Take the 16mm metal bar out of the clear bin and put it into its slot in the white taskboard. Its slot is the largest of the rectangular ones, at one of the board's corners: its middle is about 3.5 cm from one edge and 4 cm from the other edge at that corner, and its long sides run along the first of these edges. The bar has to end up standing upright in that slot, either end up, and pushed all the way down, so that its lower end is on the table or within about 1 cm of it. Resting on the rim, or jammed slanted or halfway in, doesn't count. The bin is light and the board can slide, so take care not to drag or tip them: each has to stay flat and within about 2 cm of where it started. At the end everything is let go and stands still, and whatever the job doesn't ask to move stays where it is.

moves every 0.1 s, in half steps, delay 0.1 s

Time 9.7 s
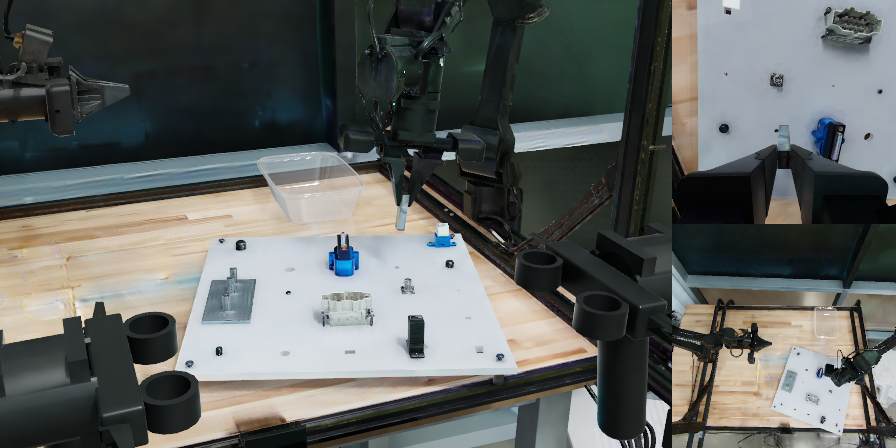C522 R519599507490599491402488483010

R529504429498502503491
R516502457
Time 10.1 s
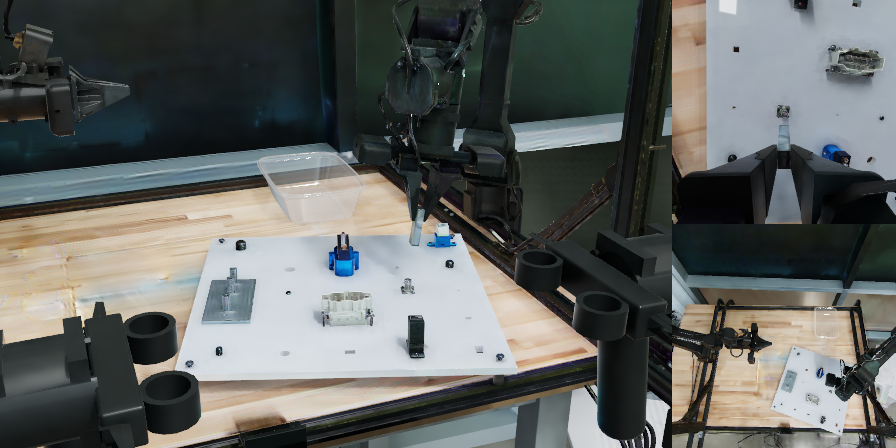C522 R523600497488599490402486485010

R529506432495504504491
R516502457
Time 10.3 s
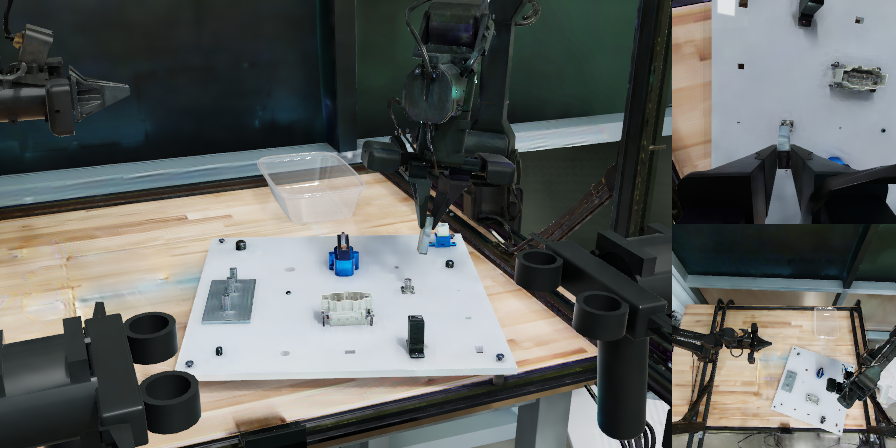C522 R526601491486599490402485486010

R516504457499502502491
R523506445498504503491
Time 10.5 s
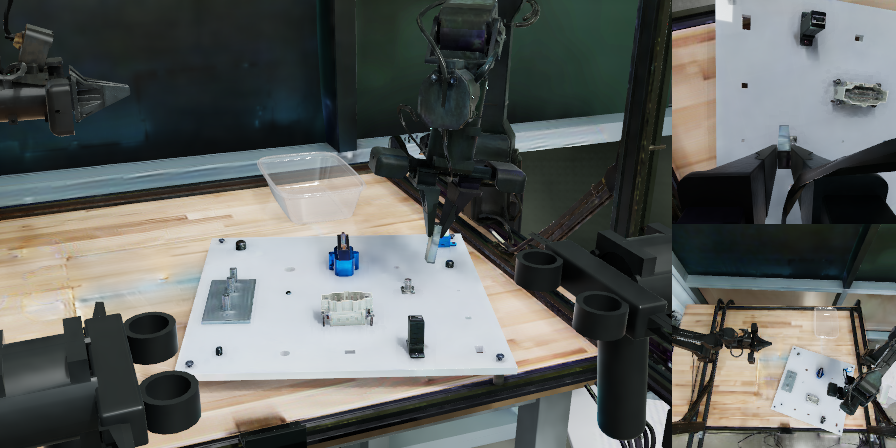C522 R528601487485598489402484487010

R530508431496504502491
R518506458
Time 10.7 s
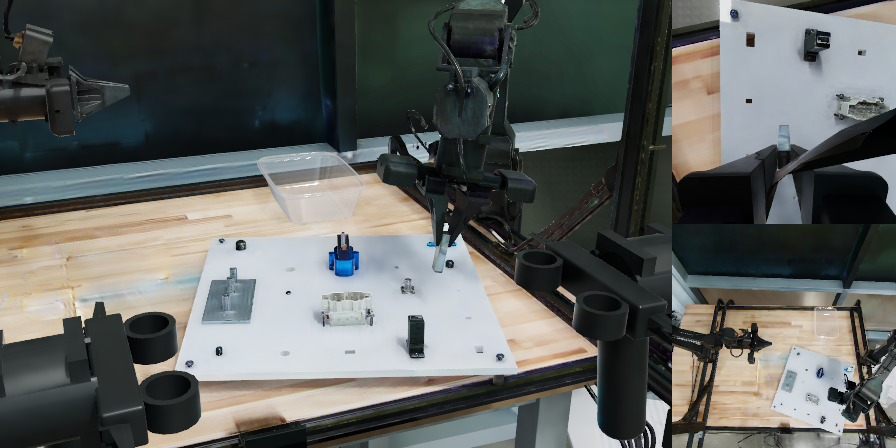C522 R530602481484598489402483489010

R515506459498502503491
R521510446498504503491
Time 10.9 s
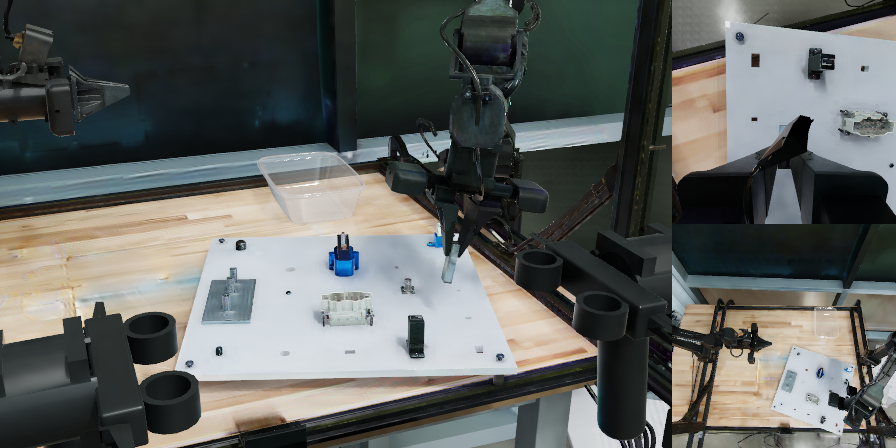C522 R532603477484598488402482489010

R527512438
R518508458497502500491
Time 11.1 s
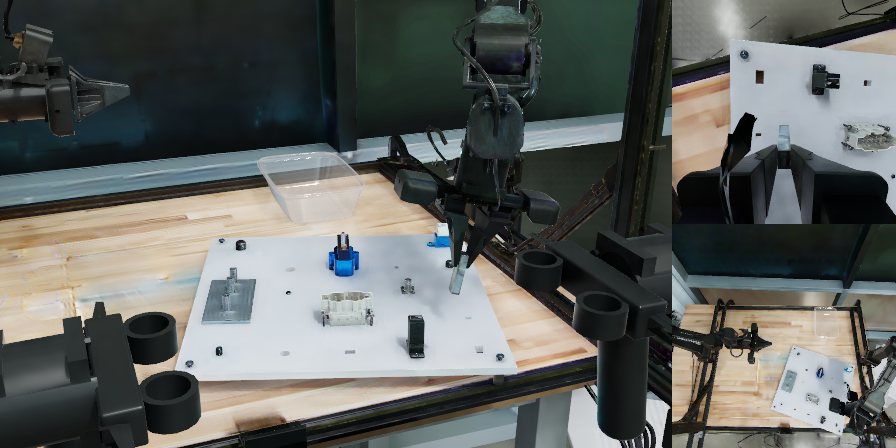C522 R535605471482598488402481491010

R512508467498502503491
R511510471498504503491
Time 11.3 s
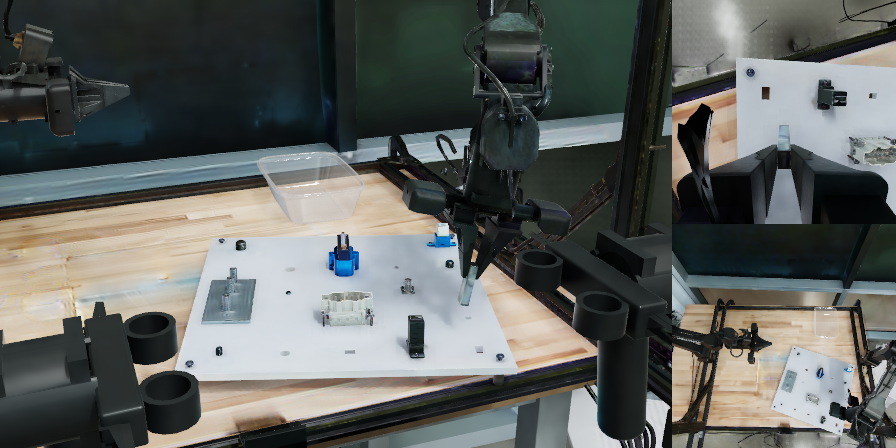C522 R536606467482598487402481491010

R513510472
R510508475497502500491
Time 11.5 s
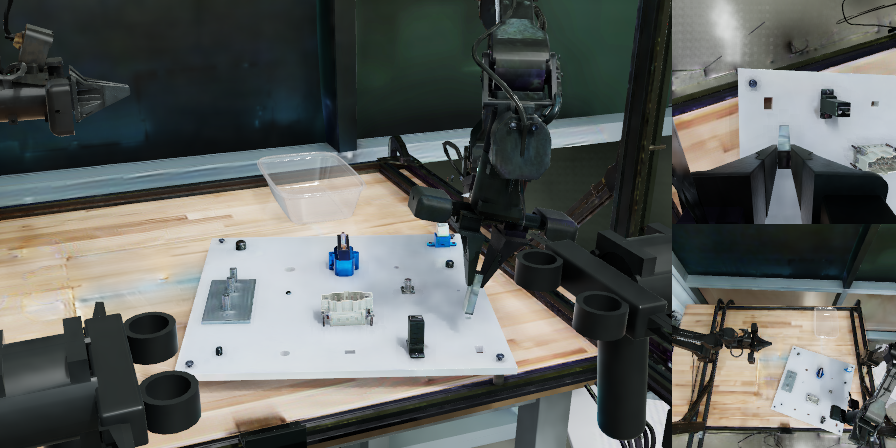C522 R538607464481597487402480493010

R507506480
R504504488
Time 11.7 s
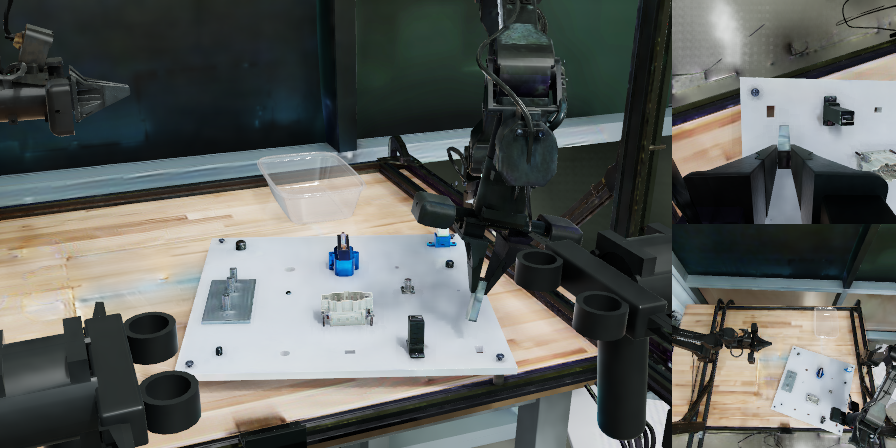C522 R538608462481597487402480493010

R503504492498502503491
R503506492
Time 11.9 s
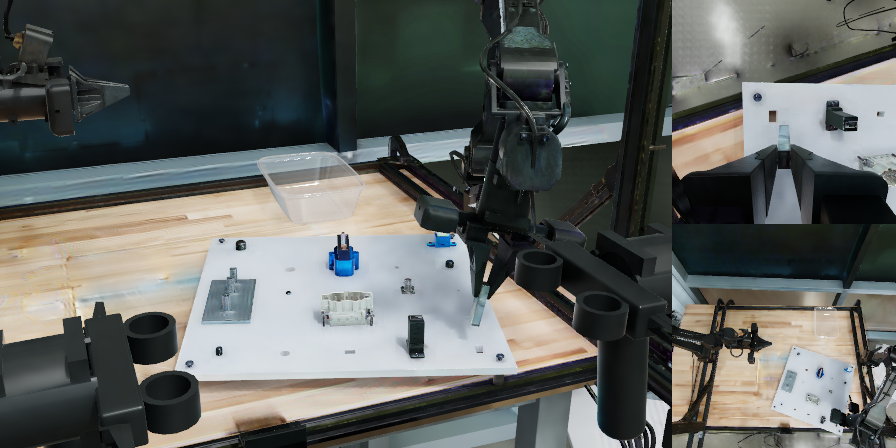C522 R539609461480597486402479493010

R503510492499502502491
R502510494499502502491
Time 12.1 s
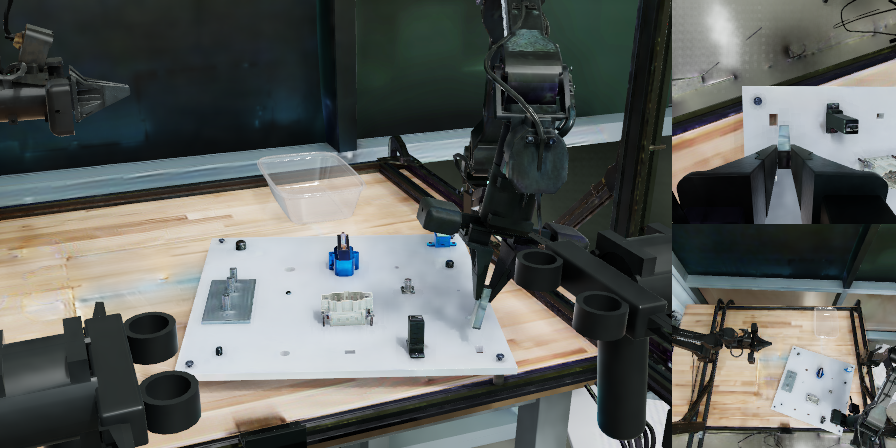C522 R539610460479597486403478494010

R502508494499504502491
R504506495
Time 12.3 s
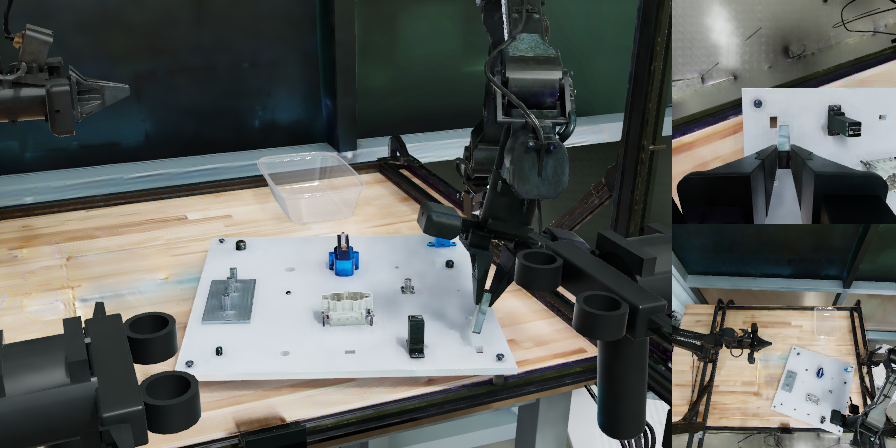C522 R539611460478597486403478495010

R501502496
hold
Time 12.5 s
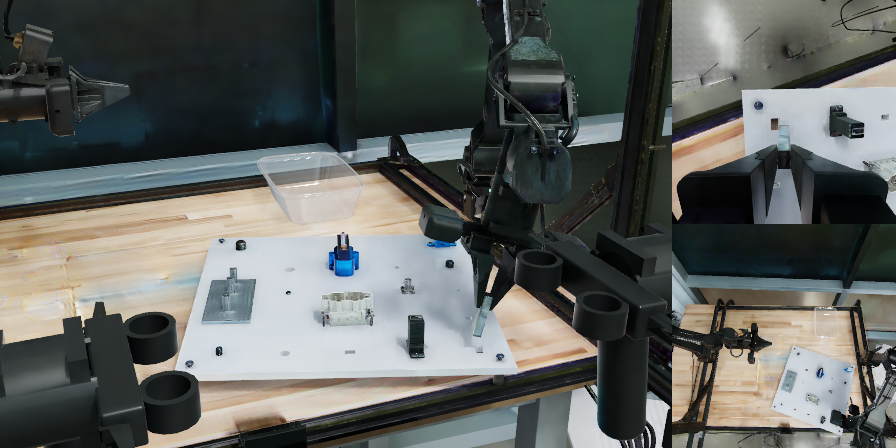C522 R539611460478597486403477496010

hold
hold
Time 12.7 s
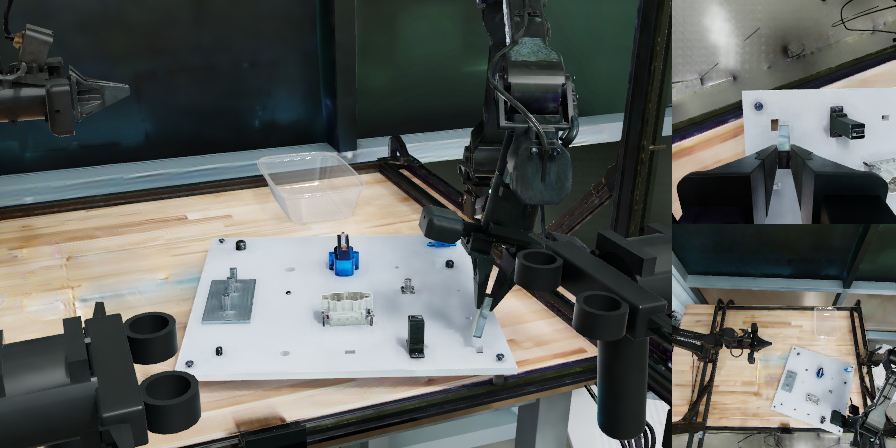C522 R539611459478597486403477496010

hold
R504508495494500501491
R507518493493502503491
R505522496
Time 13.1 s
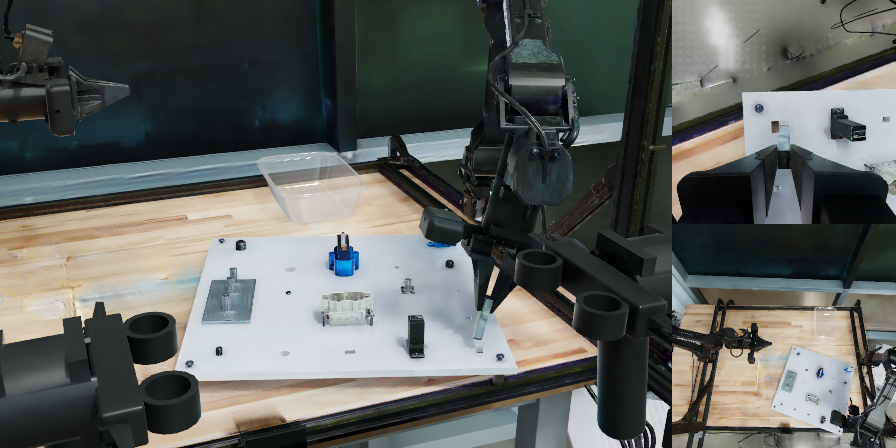C522 R540612459478596484403477497010

R503520500
R500516500
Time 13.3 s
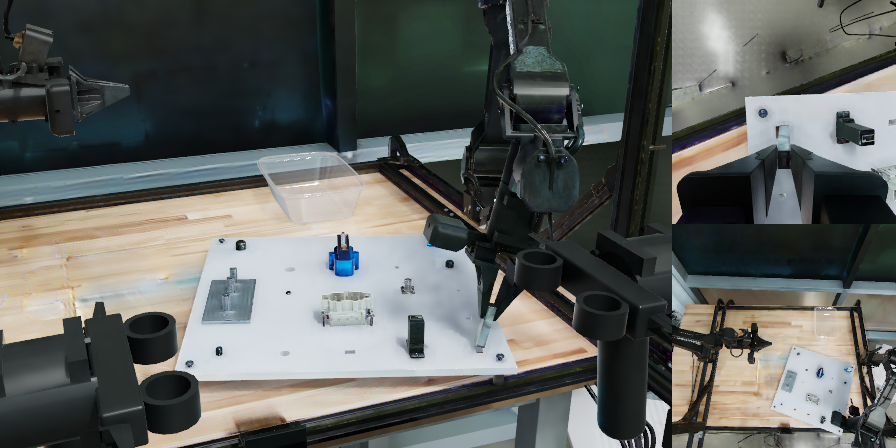C522 R540614459477596483403476498010

R500508500
R499502502
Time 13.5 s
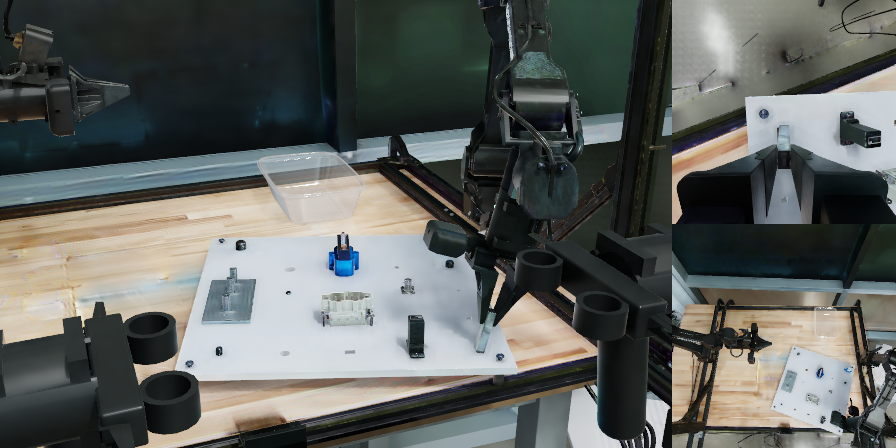C522 R540616459477596483403476498010

R500502503
R503504507
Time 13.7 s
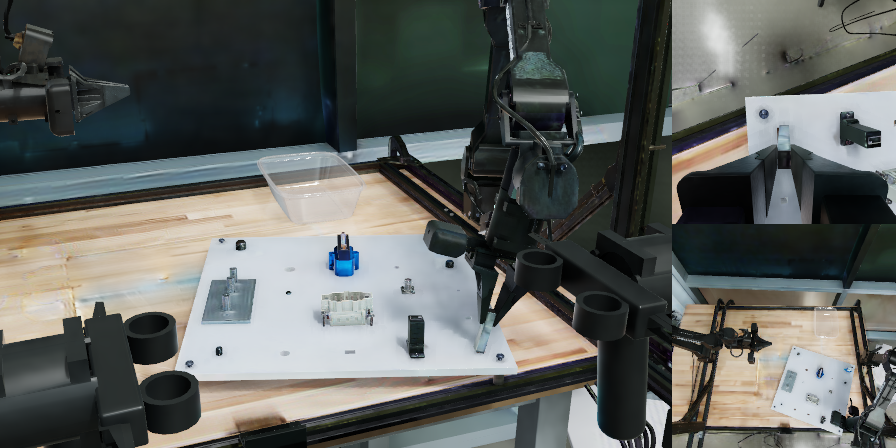C522 R540616459477596483403476498010

R506502512
R506502512
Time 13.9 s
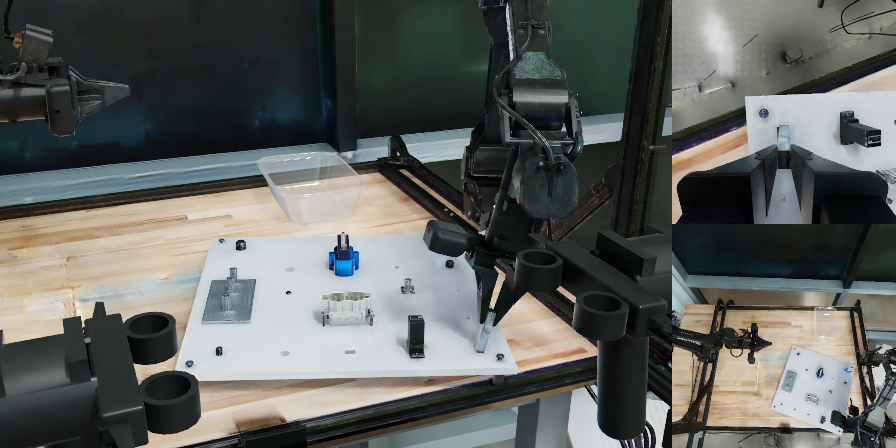C522 R541616459477596482403476498010

R506502512
R504502508501500498491
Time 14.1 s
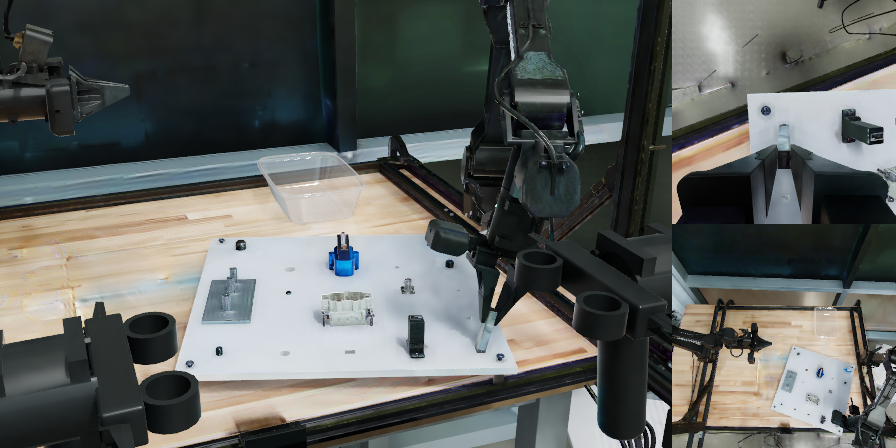C522 R541616460476595482403476498010

R504502505
R497504500512500484491
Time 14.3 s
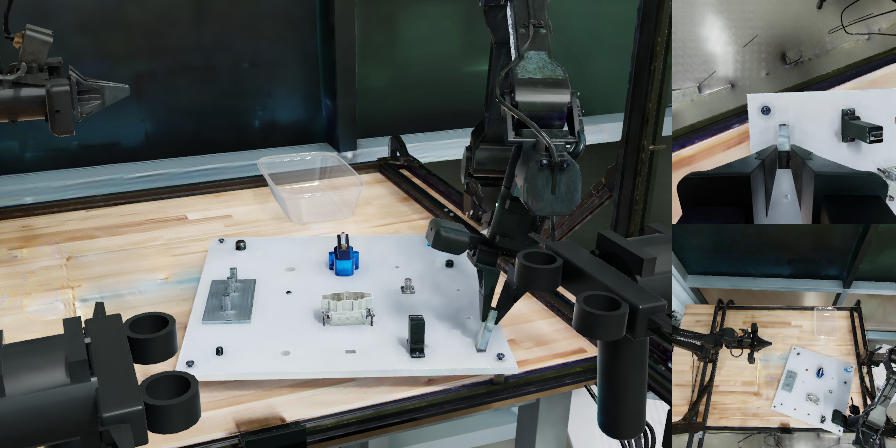C522 R541616460476595481403476498010

R492504497521500474491
R494504498515500479491
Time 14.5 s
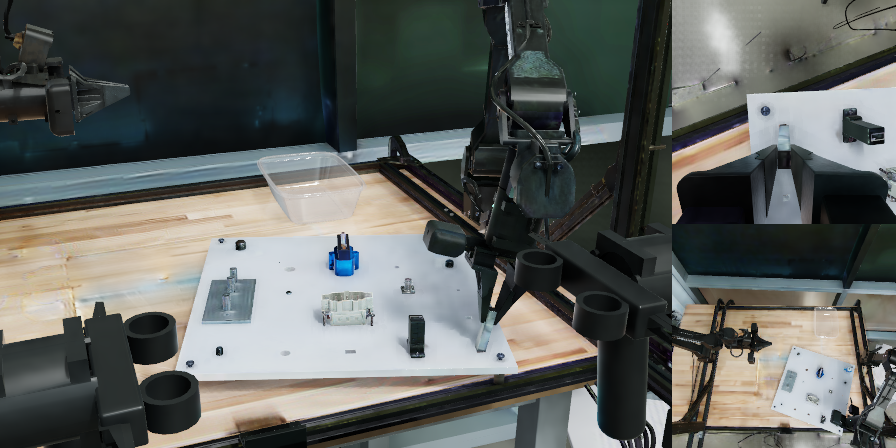C522 R541616459482597486402482498010

R497504498513498485491
R496506499514498483491
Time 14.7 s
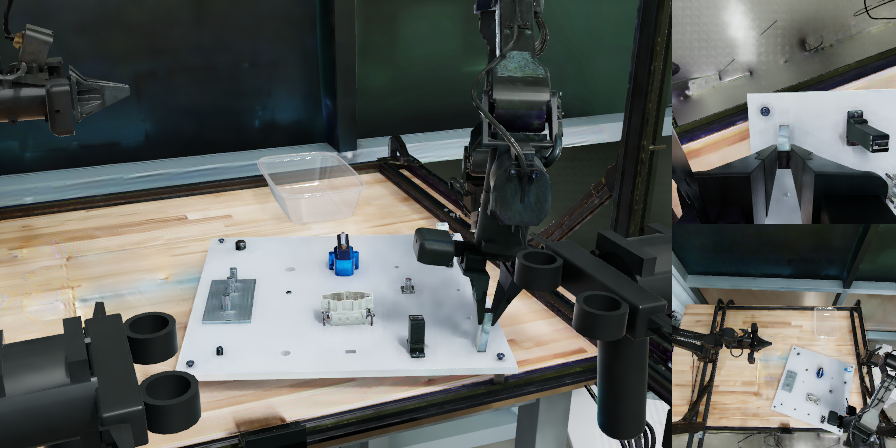C522 R540616459489599491401489497010

R494504495514500481491
R494504498513500485491
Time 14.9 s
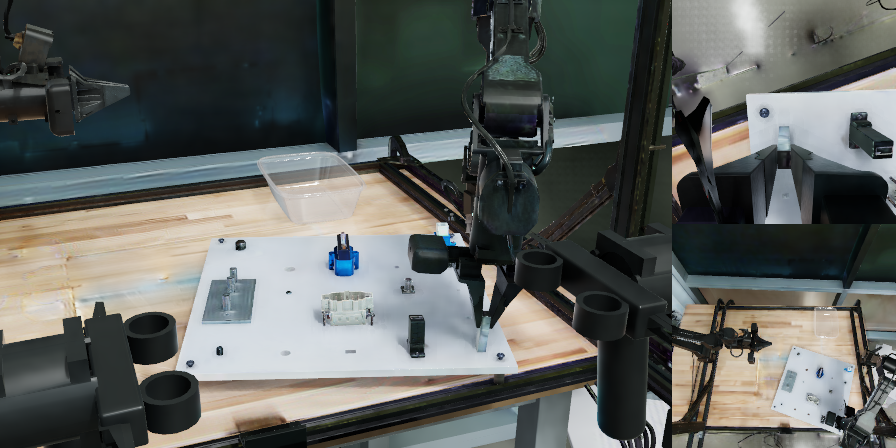C522 R540617459495600496400495497010

R497504498507500493491
R495504496
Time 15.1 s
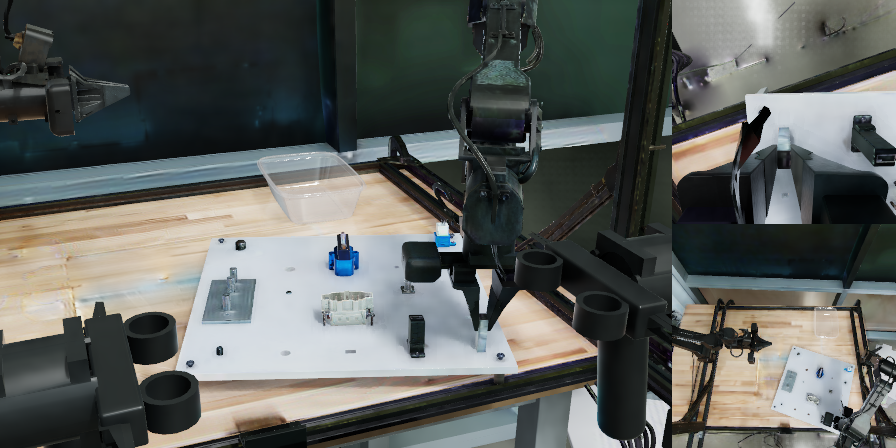C522 R539618458500600500400500497010

R497504498
hold
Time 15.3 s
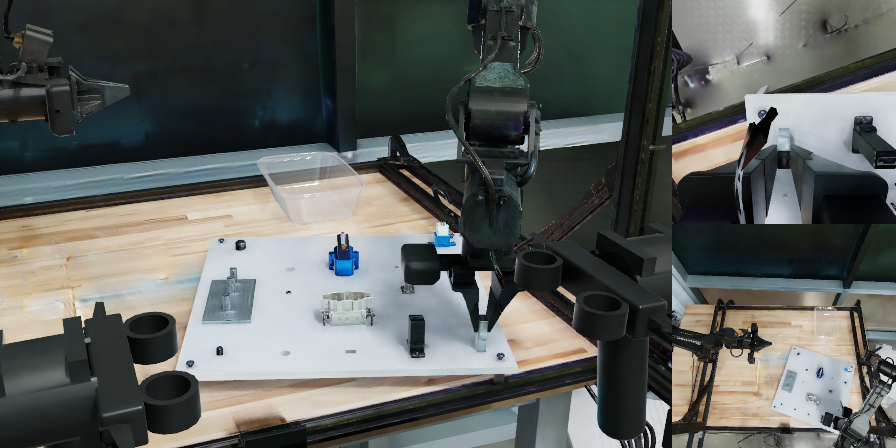C522 R539618458501600501400501496010

hold
hold
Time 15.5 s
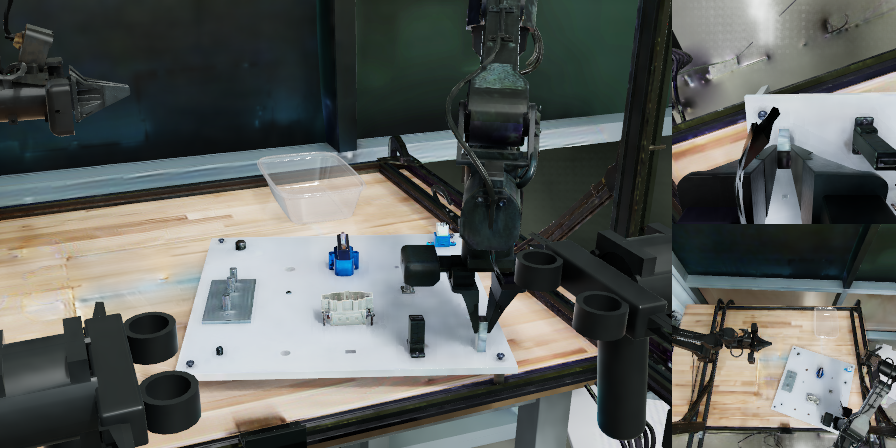C522 R539618458501600501400501496010

R499508502
R500512500
R499512502
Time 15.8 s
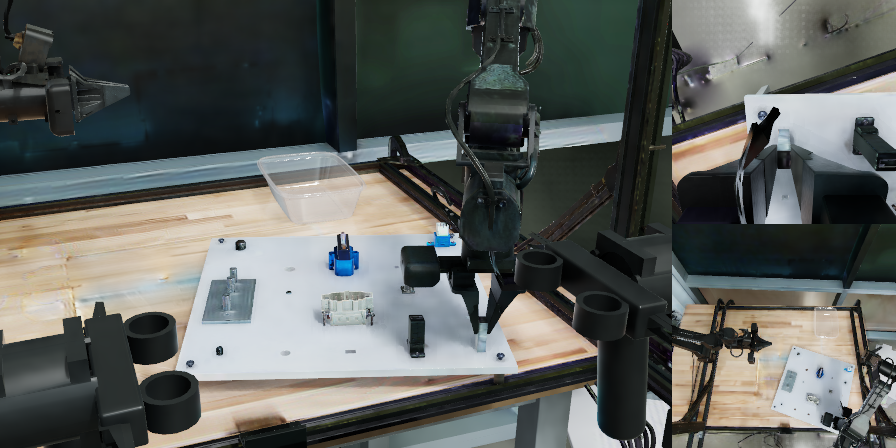C522 R539619458501600501400501496010

R499510502
R500510500
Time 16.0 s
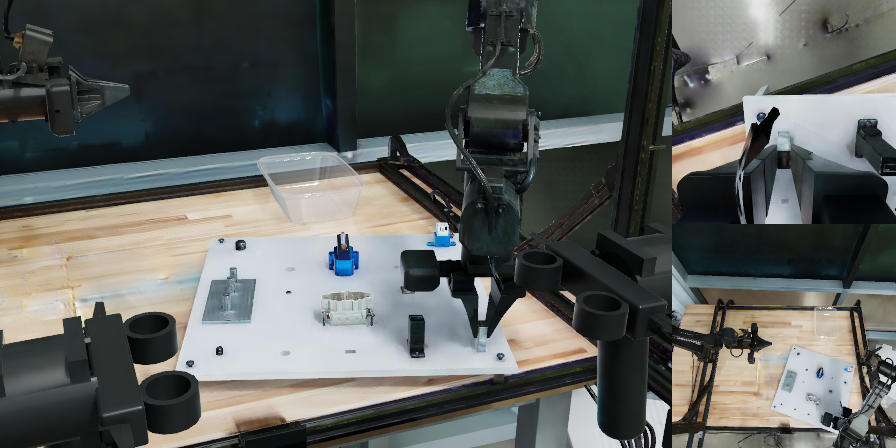C522 R539620458501600501400501496010

R499512502
R499512502
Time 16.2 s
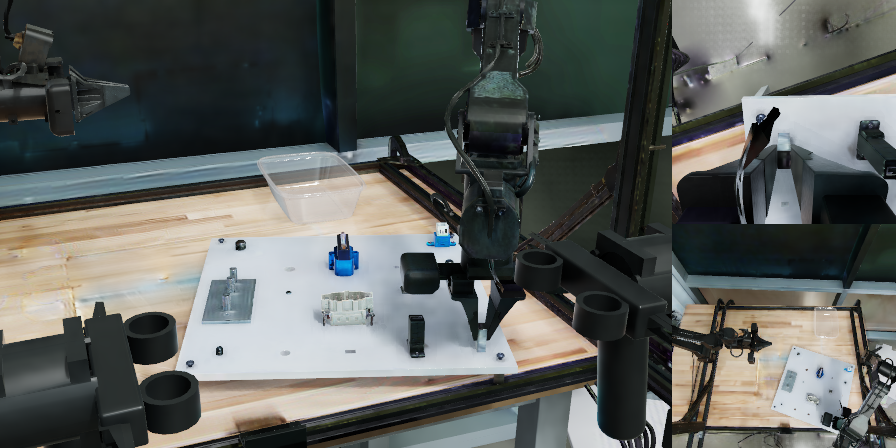C522 R539621458501600501400501496010

R499512502
R500510500
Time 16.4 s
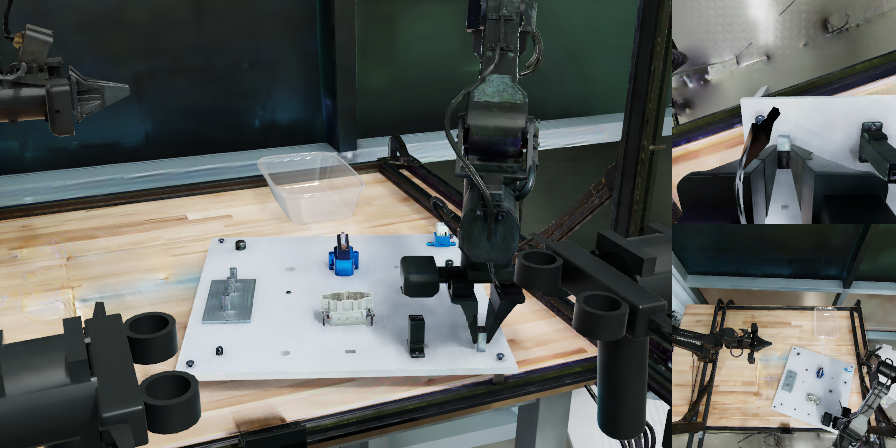C522 R539622458501600501400501496010

R500506500
hold
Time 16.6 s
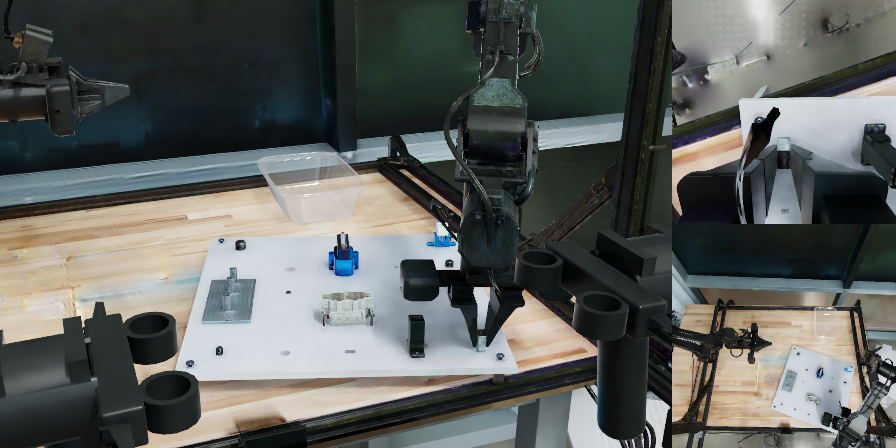C522 R539623458501600501400501496010

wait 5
R500500500500500500517
R500500500500500500517
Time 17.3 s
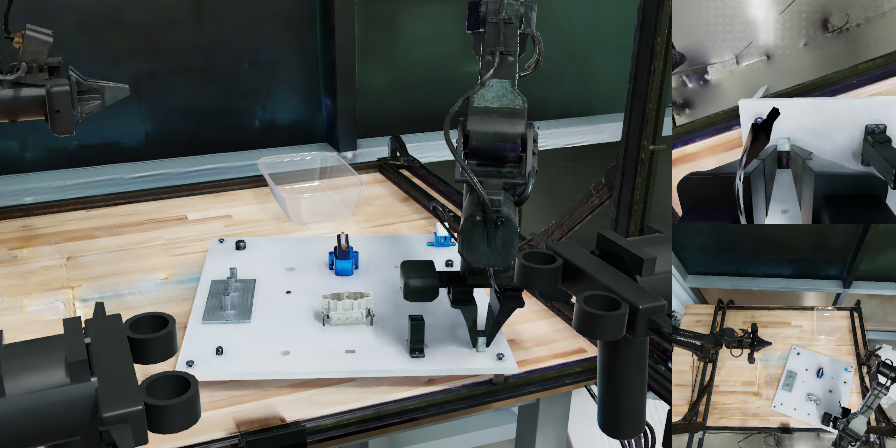C522 R539623458501600501400501496011

R500500500500500500514
hold
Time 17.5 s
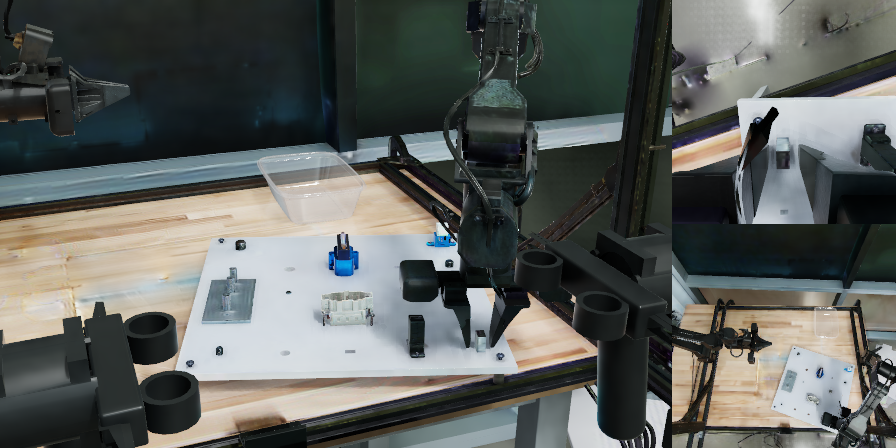C522 R539623458500600501400500497025

hold
hold
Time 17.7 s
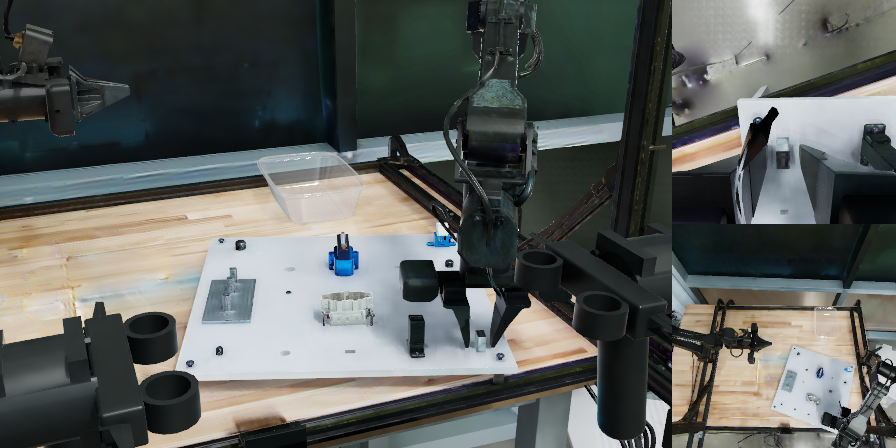C522 R539623458500600501400500497026

hold
R500482500
R500464503
R500450500
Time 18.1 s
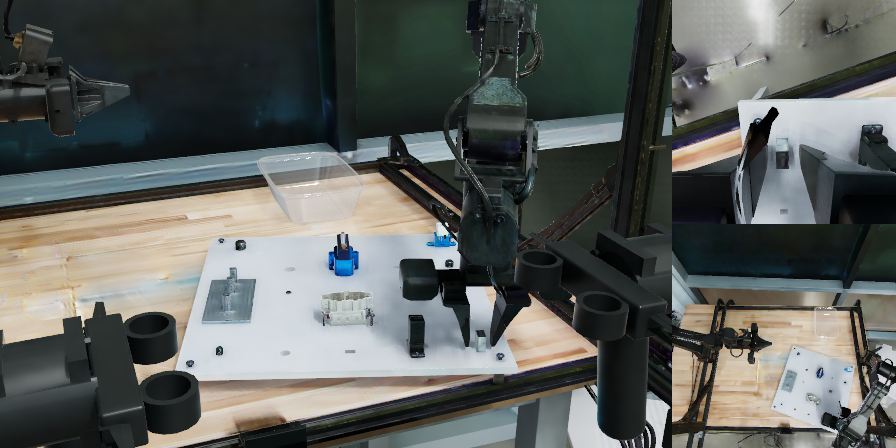C522 R539621458500600501400500497026

R500444500
R500442497
